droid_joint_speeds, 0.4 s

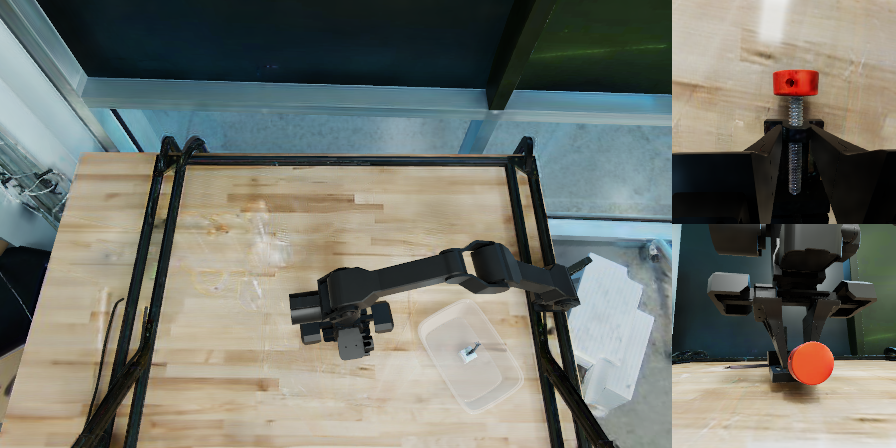R joints 9 137 117 -71 -8 -91, 453 92 37, -3 14 -99, 99 17 -1, 20. Camera 469 306 1045, 1 -43 -90, -100 -2 0

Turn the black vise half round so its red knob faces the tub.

[0.00, 0.09, 0.16, -0.16, 0.01, -0.70, 1.00]
